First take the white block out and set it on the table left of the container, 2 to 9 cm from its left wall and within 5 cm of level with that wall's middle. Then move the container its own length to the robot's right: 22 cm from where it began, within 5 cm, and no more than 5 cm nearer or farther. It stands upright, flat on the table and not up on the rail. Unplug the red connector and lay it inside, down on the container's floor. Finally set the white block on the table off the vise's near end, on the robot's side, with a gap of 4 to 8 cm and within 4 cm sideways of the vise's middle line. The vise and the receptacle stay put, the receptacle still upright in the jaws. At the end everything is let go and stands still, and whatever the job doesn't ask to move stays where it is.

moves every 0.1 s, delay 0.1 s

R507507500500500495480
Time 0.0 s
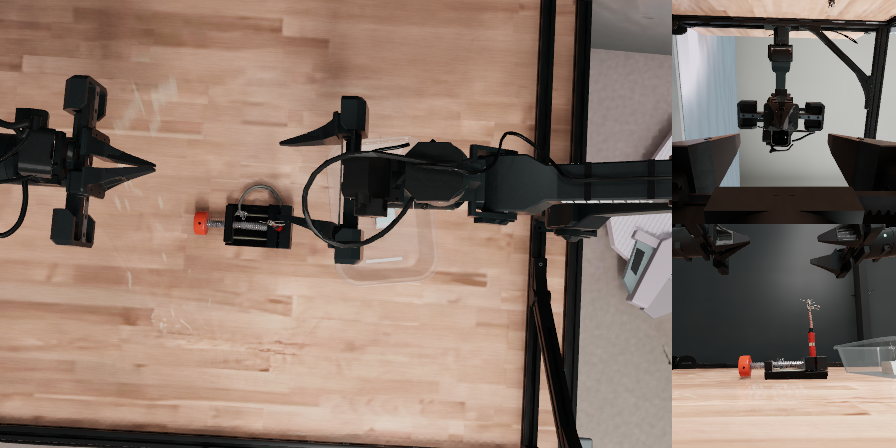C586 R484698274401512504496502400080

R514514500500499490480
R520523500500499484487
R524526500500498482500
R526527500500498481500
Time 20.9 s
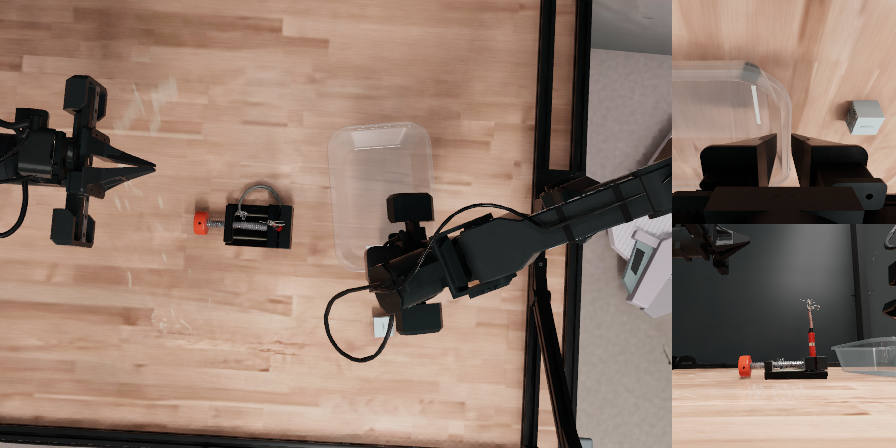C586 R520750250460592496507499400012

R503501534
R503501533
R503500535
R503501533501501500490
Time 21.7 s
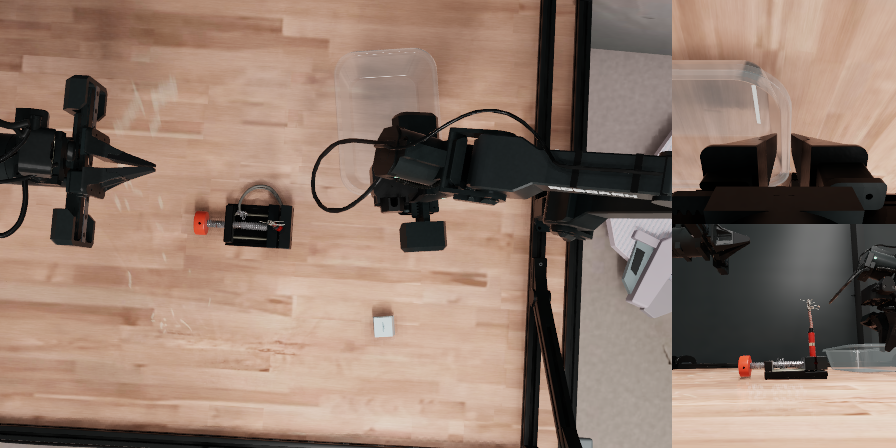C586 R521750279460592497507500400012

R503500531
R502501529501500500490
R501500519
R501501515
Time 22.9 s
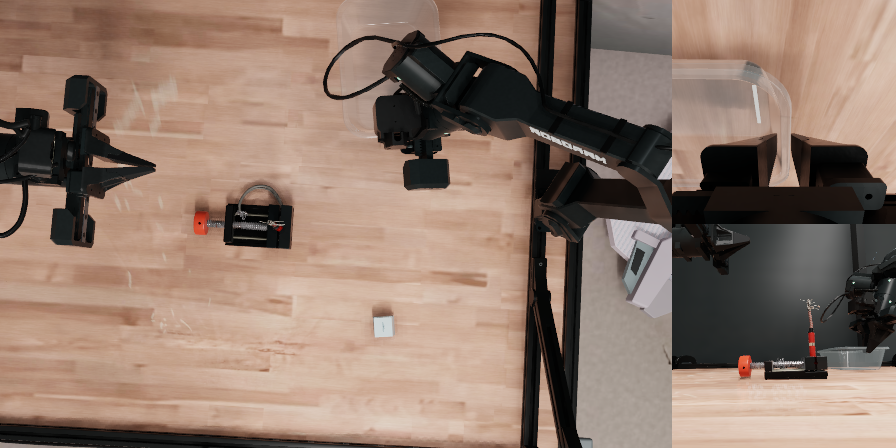C586 R522750299460592497507500400012

R501501504
R501500502
hold
hold
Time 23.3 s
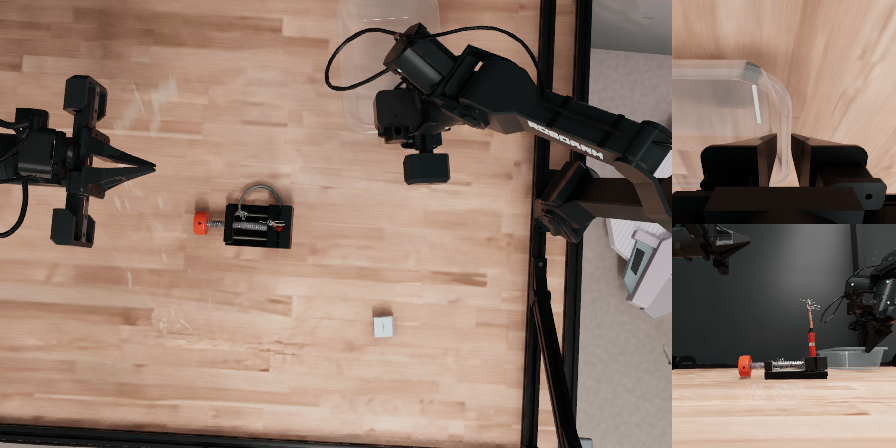C586 R522750300460592497507500400012

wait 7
R500500500501500499531
R500501500501500499531
R500500500500500500525
R499499501500500501507
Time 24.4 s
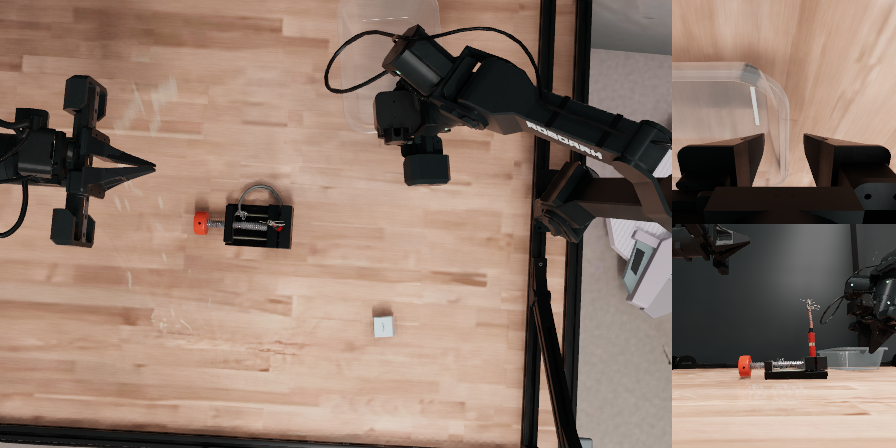C586 R523750300461592497507500400038

hold
hold
hold
R501484499500500506500
R502469499500500511500
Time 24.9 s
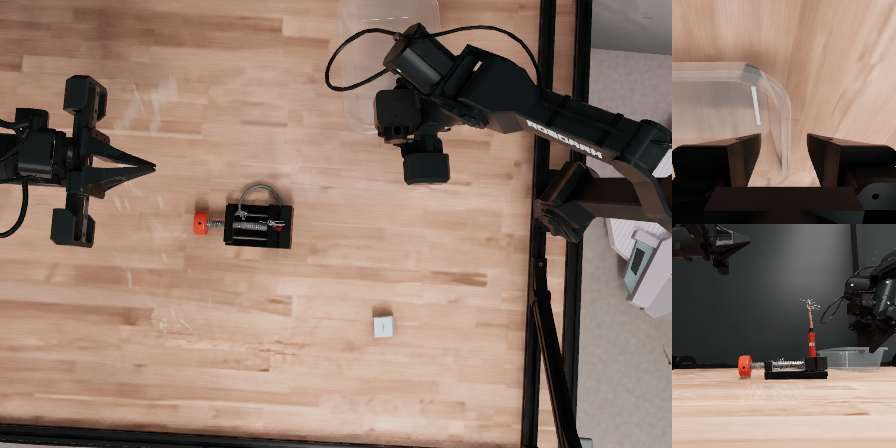C586 R523749300460591497506500400041

R495467489499501517500
R487472479498500520500
R481485472498500518500
R478493472499500516500
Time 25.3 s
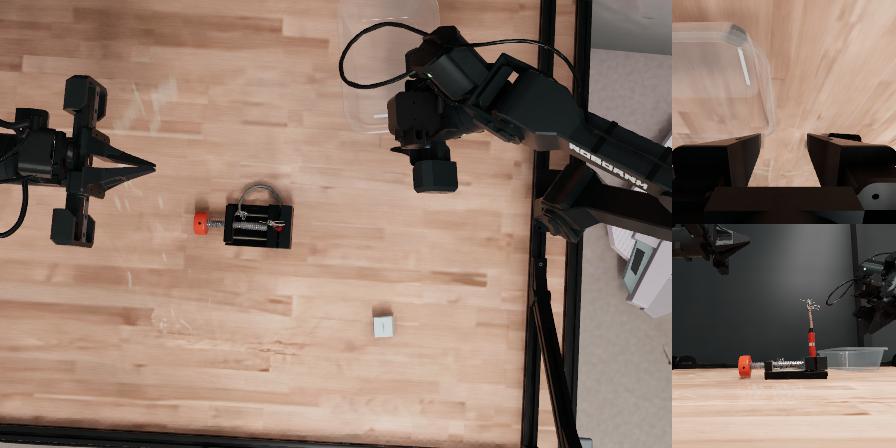C586 R520738294440580496506499400041

R479499472499500514500
R478498473498501514500
R478498472498501514500
R479498473499501513500
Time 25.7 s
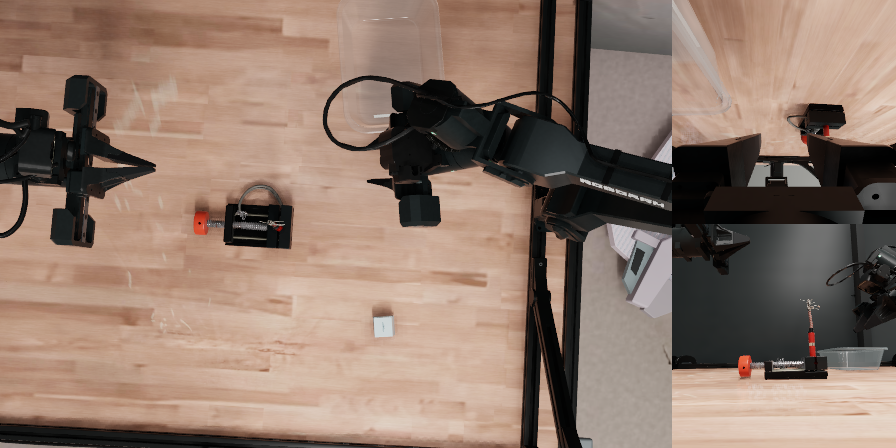C586 R511738283426567495506499400041

R477499473499500513500
R475501473499500513500
R474501474499501514500
R484500484499500509500
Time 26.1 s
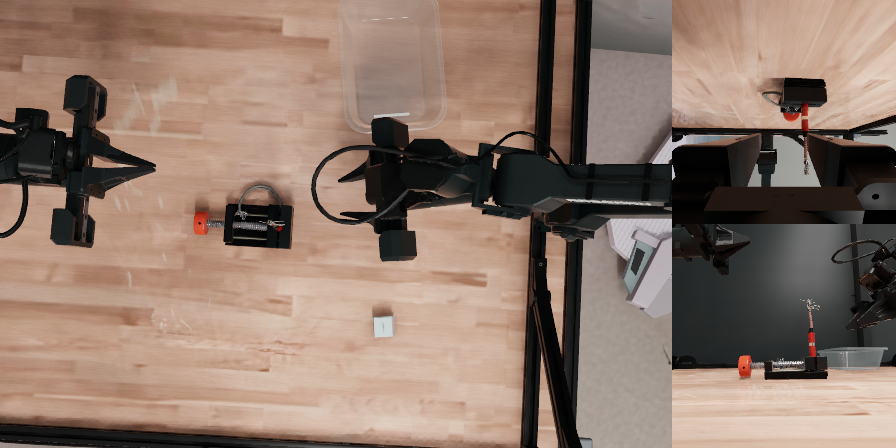C586 R501738272415552494506499400041

R481504490499500506500
R473507489499500506500
R469506487500500508500
R476504491500501507500
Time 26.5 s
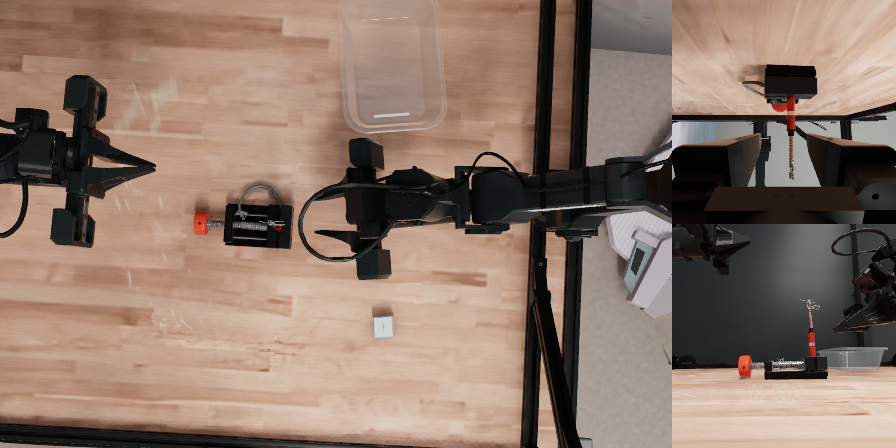C586 R494740267411544493507498400041

R481506495500501503500
R483505498
R485505500
R487504500
